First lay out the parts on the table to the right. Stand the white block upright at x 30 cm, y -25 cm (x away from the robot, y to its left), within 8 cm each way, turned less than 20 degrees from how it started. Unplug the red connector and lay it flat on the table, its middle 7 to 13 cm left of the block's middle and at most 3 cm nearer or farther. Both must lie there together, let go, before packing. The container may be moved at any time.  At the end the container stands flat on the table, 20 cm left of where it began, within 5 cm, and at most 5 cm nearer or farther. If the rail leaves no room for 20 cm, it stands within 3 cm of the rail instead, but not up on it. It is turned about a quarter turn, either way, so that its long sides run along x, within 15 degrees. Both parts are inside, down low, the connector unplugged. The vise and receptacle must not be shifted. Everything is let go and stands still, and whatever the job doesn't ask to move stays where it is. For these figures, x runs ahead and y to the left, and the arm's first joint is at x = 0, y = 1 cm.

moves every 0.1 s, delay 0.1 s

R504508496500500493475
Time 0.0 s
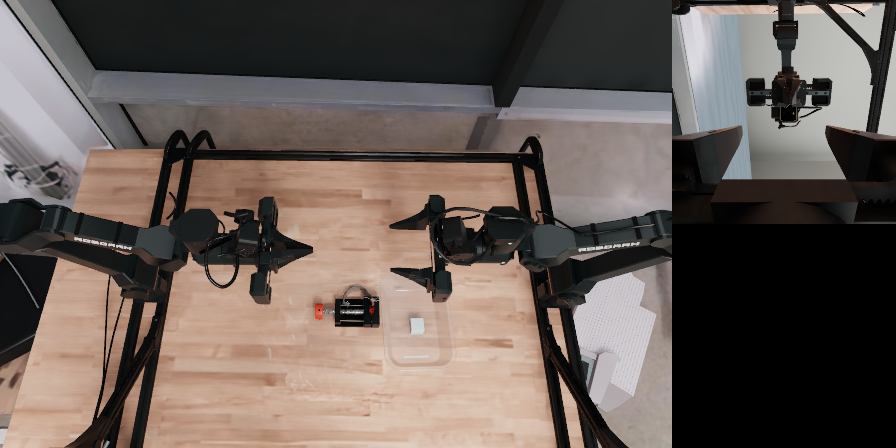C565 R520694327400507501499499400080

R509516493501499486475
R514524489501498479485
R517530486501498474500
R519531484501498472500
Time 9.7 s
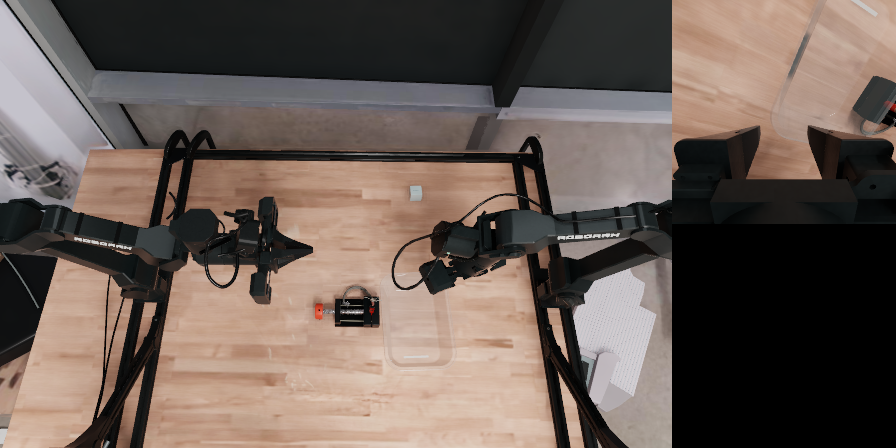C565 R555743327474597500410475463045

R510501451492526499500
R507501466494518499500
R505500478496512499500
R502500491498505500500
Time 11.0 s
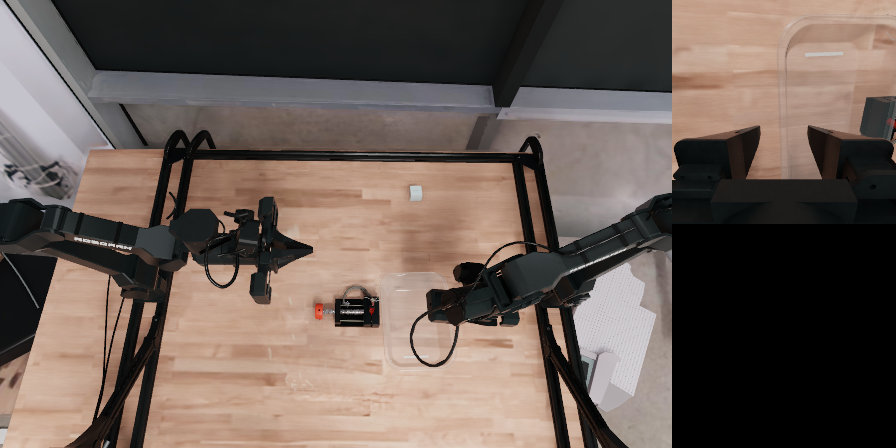C565 R558747309475597499403475498045

R495518500
R495516500
R498509500500500500460
R500503500500500500460
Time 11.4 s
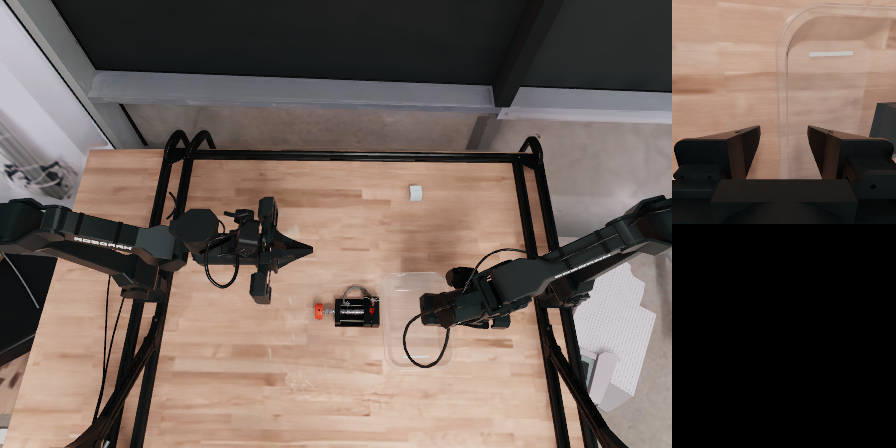C565 R556754309475597499403475498039

R500500499500500500468
R500500500500500500487
R500500500500500500493
R500501500500500500493
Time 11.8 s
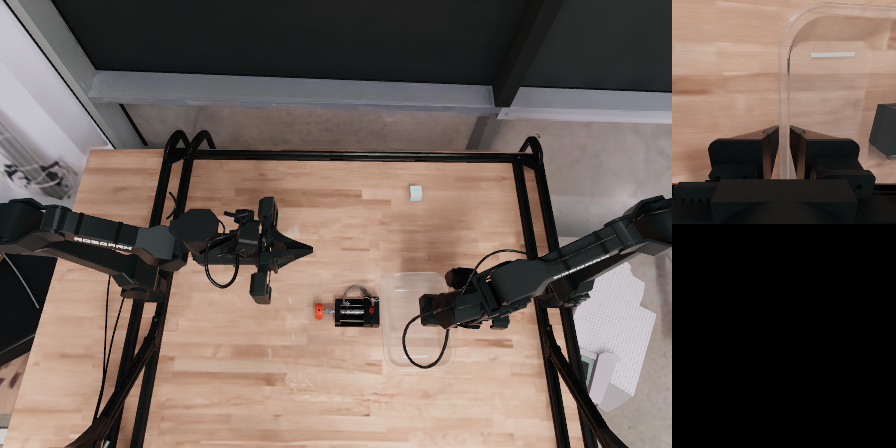C565 R556754309475597499403475497009

R500500499500500500493
R500500500
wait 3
R504492494500496500493
R508484488500492500493
R511485481500485501493
R514492477500479501493
R510496477500475501493
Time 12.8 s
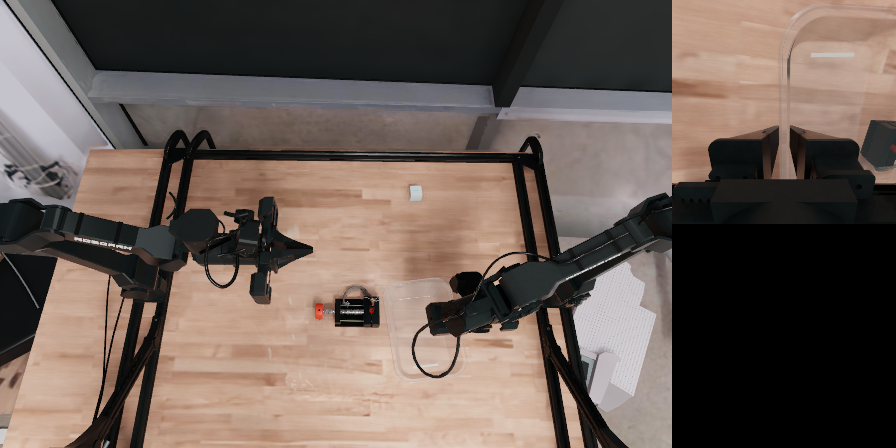C565 R560750303475597496405475483009

R507499480500474500493
R501499482500474500493
R498499483500473501493
R494499483500473501493
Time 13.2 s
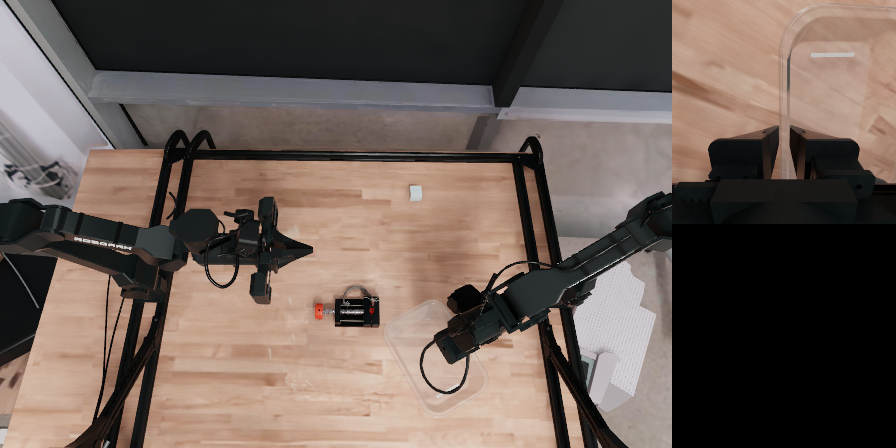C565 R562750295479597487417475451009

R490499483500473501493
R486499483501473501493
R484498482500473501500
R481499482500474501500
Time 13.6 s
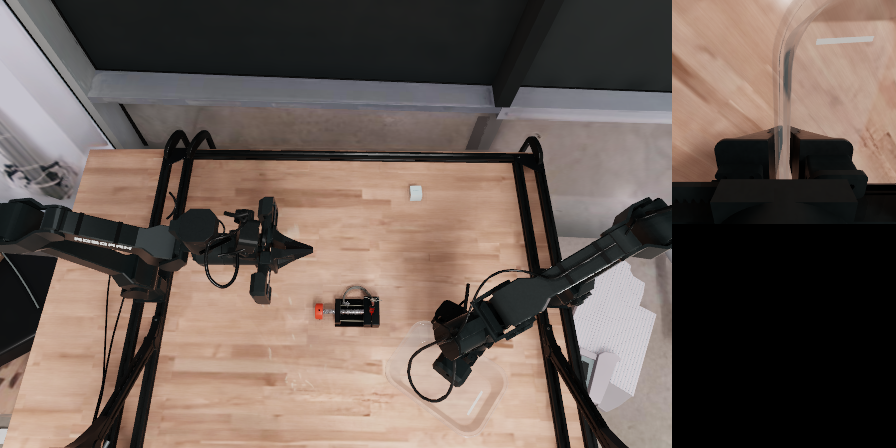C565 R557749289485597480441475423002

R480500481500474500500
R478501480500473501499
R476502480500473501499
R477504481500474501499
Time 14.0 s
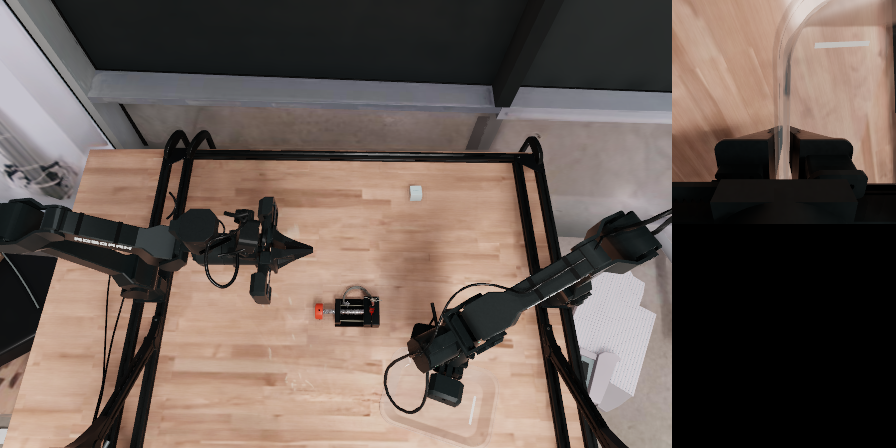C565 R549750281493597476473475407002

R478505481500475501499
R487509488501485501499
R494511495500495500499
R499508499
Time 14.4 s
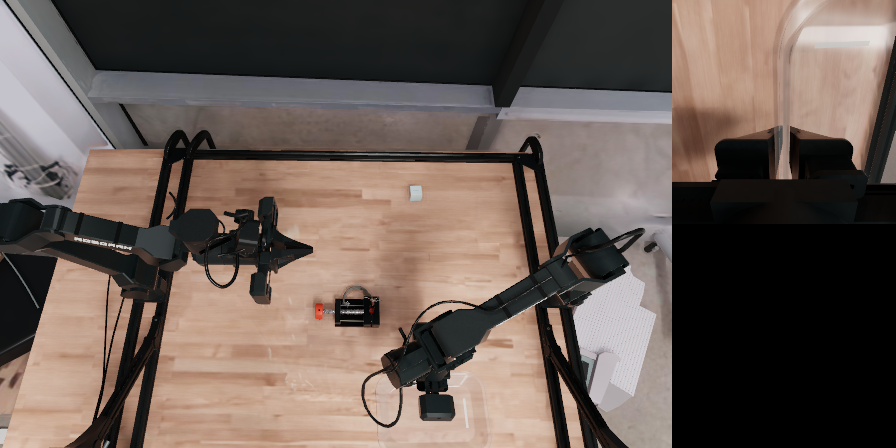C565 R542753275499597475500475403002

R499503500
R500500499500500500534
R500499499500500500534
R500500500500500501525
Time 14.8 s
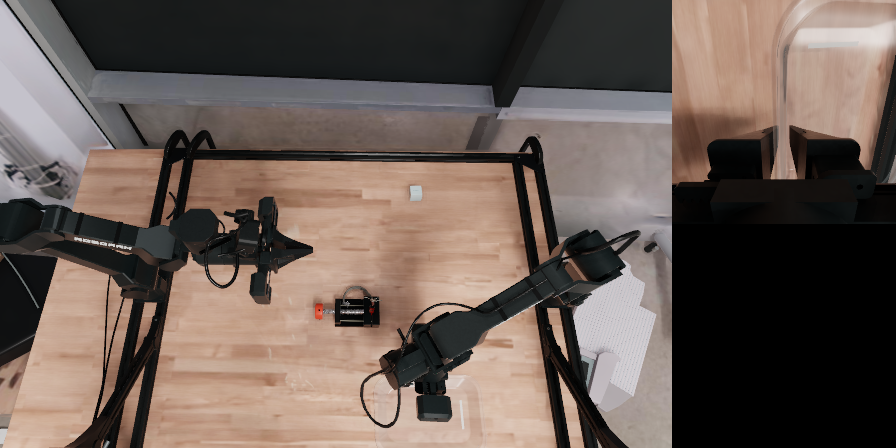C565 R542755275500597475498475403019

R499500500500500501507
hold
hold
hold
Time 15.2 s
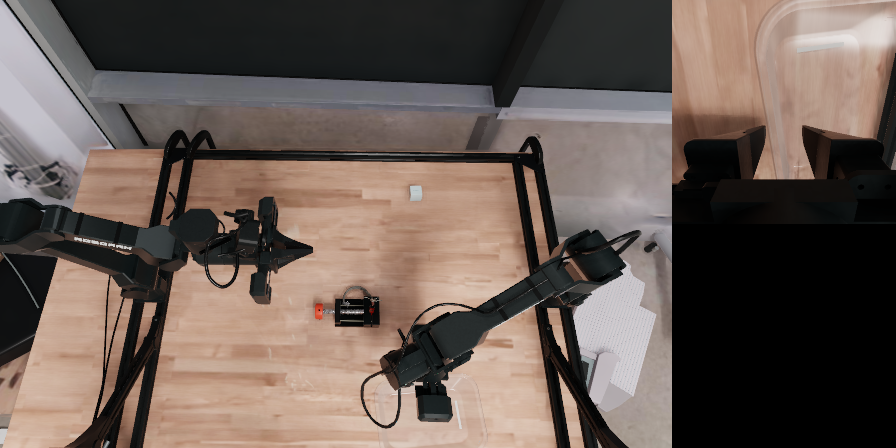C565 R542755275499597475498475403035

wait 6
R501488503
R501477506
R498470511501501502500
R497471517503503504500
R490481521506508514500
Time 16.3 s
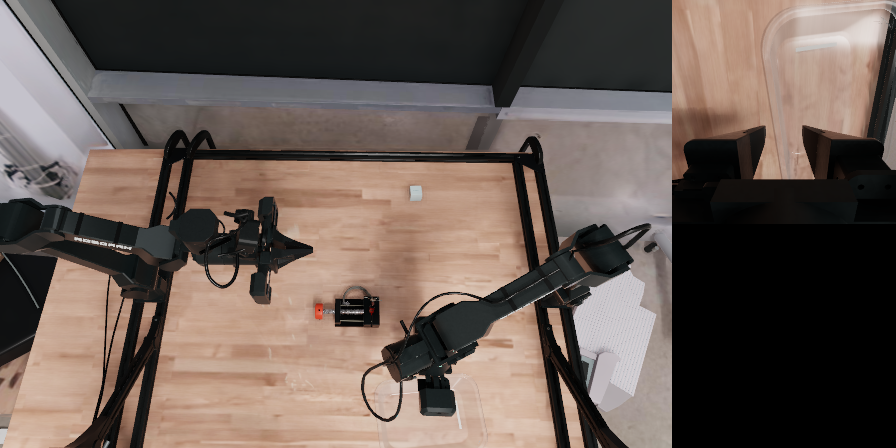C565 R542746278498597476498476403035

R486492525510513521500
R484498528512515524500
R483498529513515525500
R484498529513515525500
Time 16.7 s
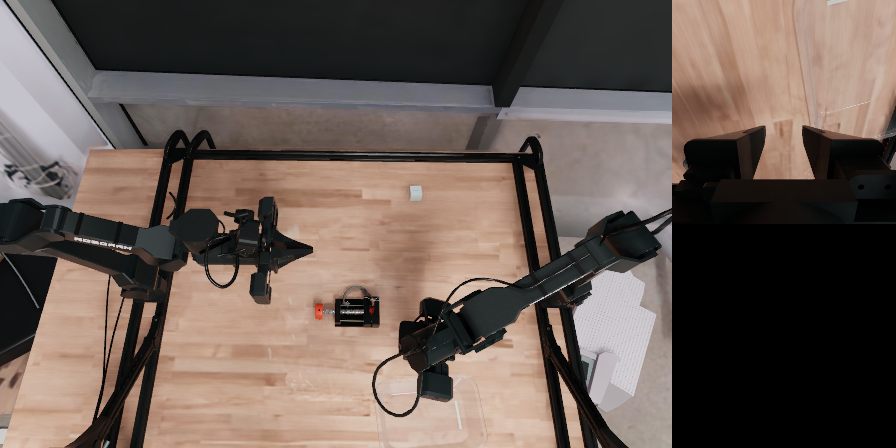C565 R537742288468594492487487402035

R484499529512516525500
R484498529512515525500
R484498530512515524500
R483500528512515524500
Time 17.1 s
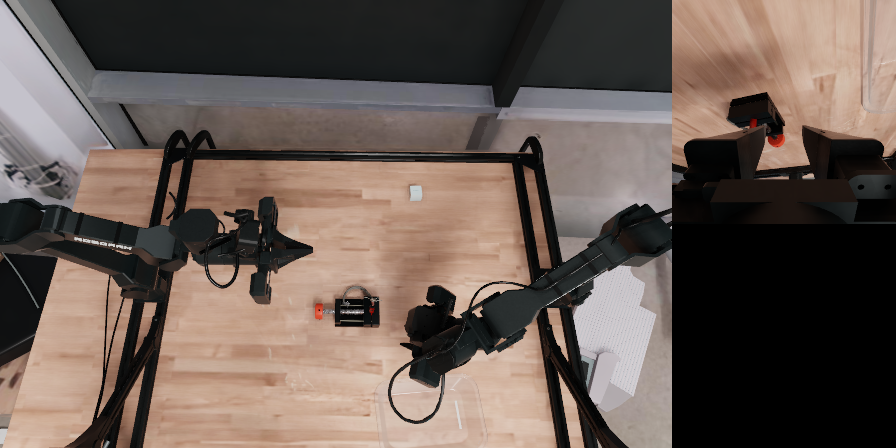C565 R530742300438577517470497405035

R482502525512515524500
R481504520511514523500
R482505516510513520500
R490504509506507511500
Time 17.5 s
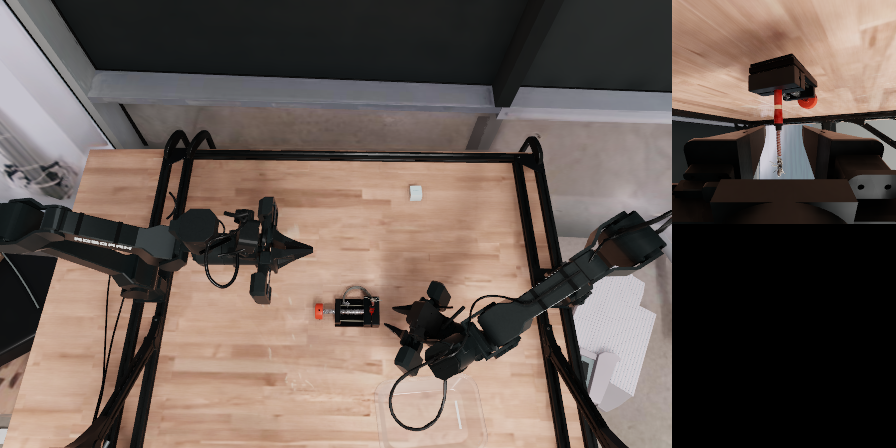C565 R523742309423549542452499412035

R497501503502502504500
hold
hold
hold
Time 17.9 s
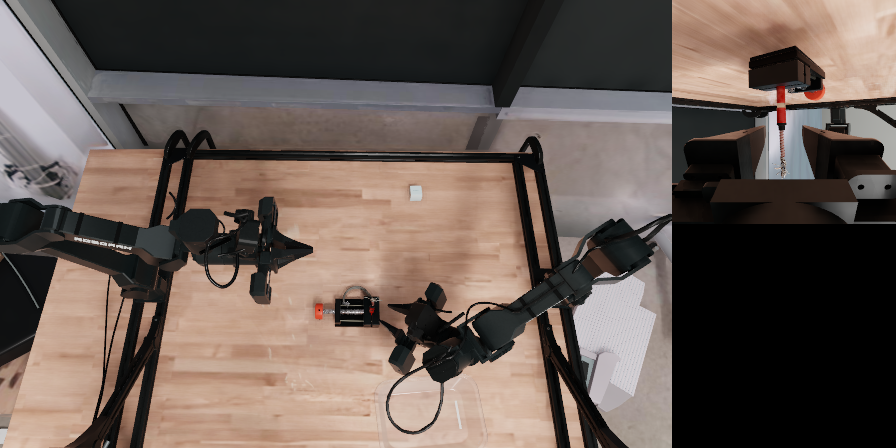C565 R521743310422542546449499414035

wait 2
R495503504
R489505508
R486507510
R487506508
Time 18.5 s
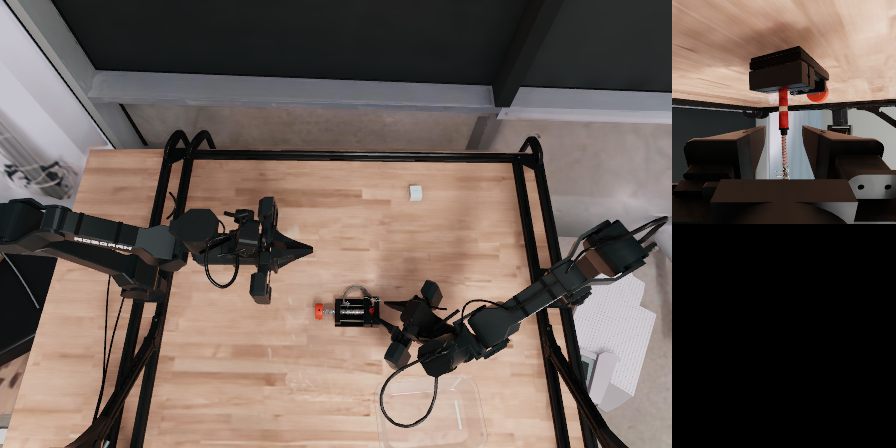C565 R519745313422542546449499414035

R489506506
R489505505
R493502503500499500465
R497500501500499500465
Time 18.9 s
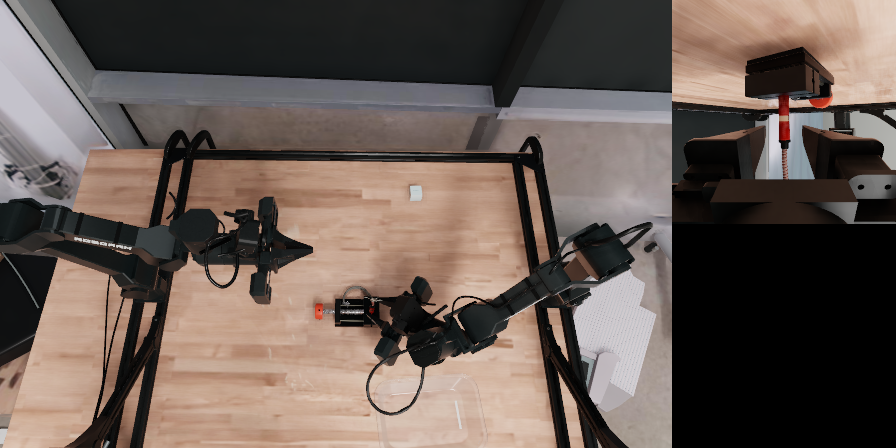C565 R514747315422542546449499414029

R500500500500500500478
R500500500500500500490
R500500500500500500490
R500500500500500500490
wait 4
R502500504
R505500507
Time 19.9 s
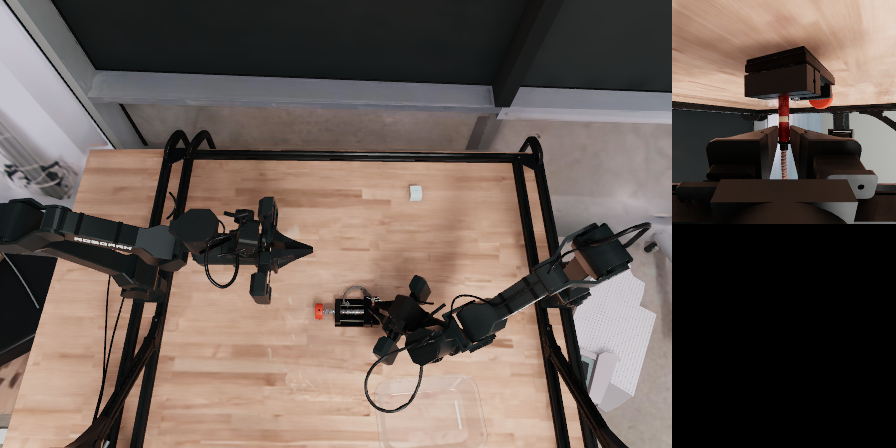C565 R514747316422542546449500414011

R503475506
R502451504
R501460502
R501487501
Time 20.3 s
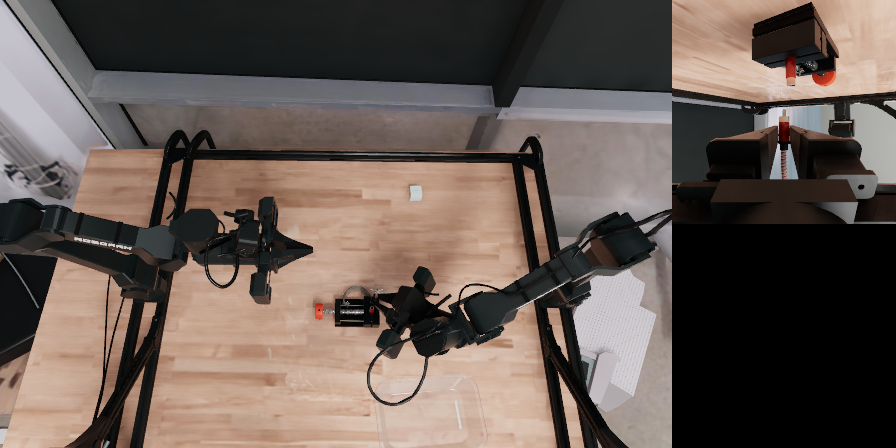C565 R515736317422543546449500414011

hold
hold
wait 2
R506500509498498493490
R512501518496496485490
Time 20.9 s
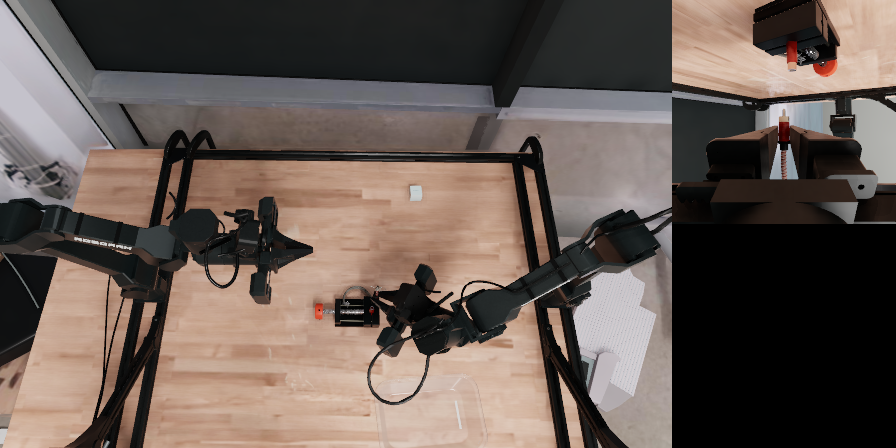C565 R515734318422543546449500414011

R519502528494493478490
R523504532493491474490
R524505535492492473490
R524508533492492472490
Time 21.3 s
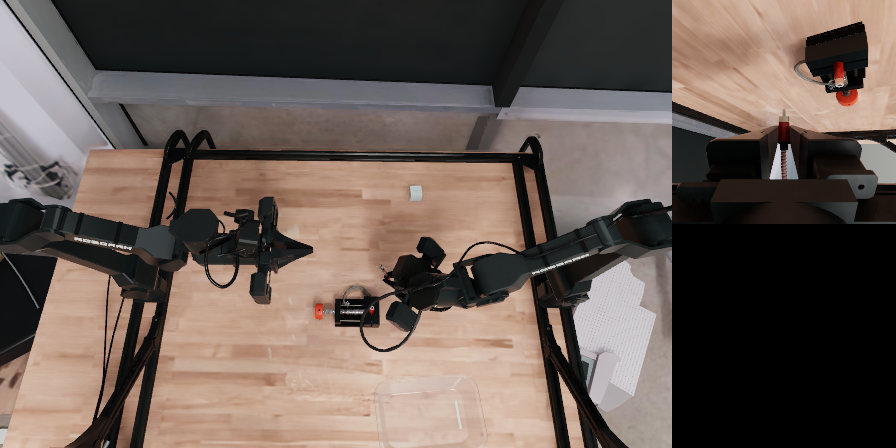C565 R523736329437569534458507409011

R524510533492491472490
R524512533493491472490
R524514533493491473490
R524515533493491473490
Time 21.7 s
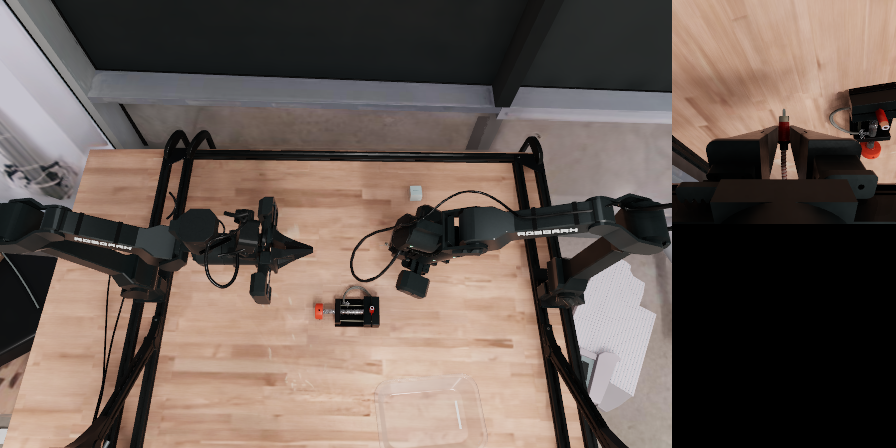C565 R533740343466592519472510404011

R524515532492491472490
R524514533492492472490
R524514533492491472490
R524514533493491472490
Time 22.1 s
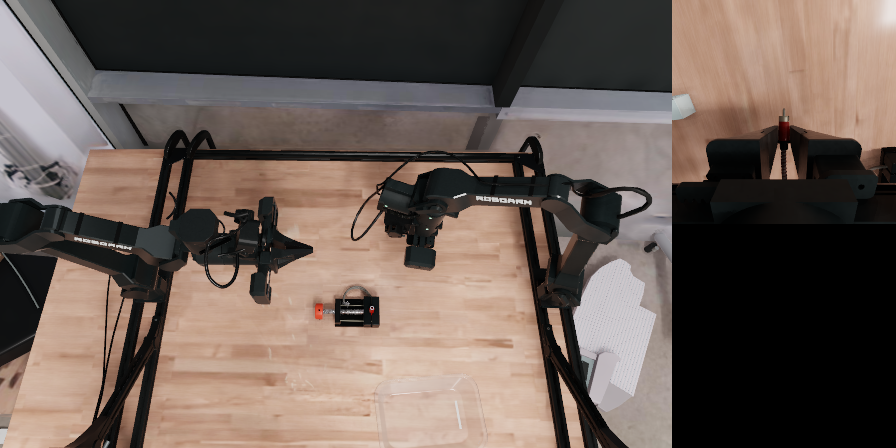C565 R543746356502600506487507401011

R521519528494493477490
R516525523495494482490
R508529512498497490490
R503530504500499497490
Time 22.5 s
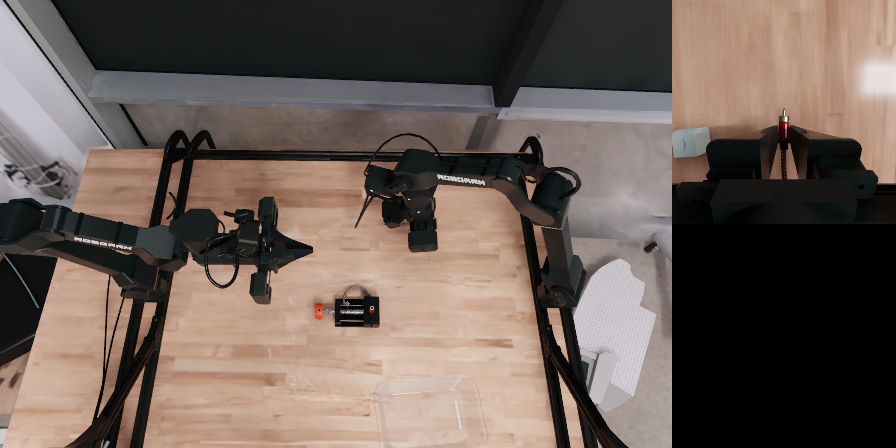C565 R550755366531595500498500400011

R501523500
R500516500
R501507500
R500503500
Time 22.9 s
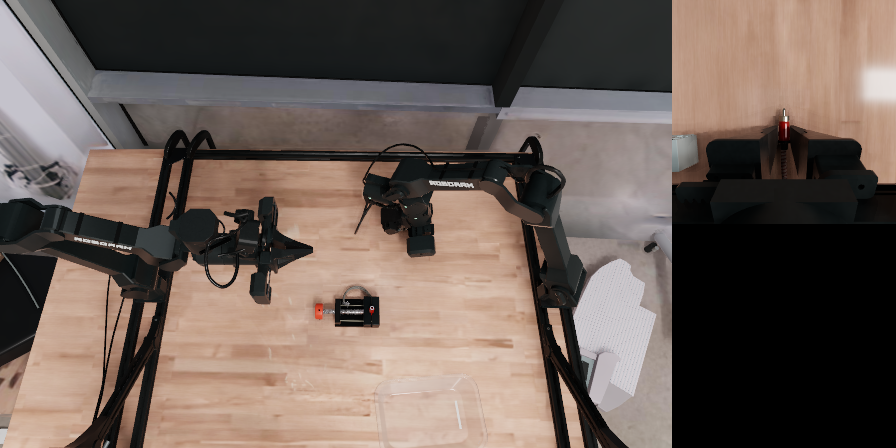C565 R551763367532595500499501400011

R501501500499500499518
R500500500500500499518
R500500500500500500515
hold
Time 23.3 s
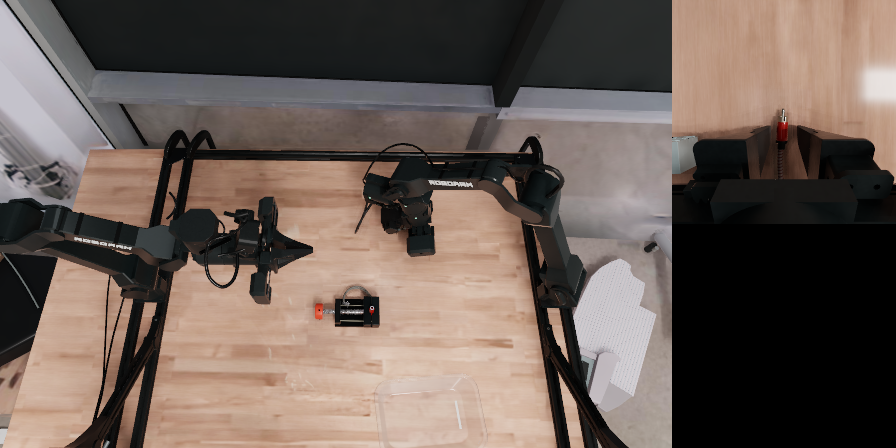C565 R551763367532595500498501400026

hold
hold
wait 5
R500488499
R500475500
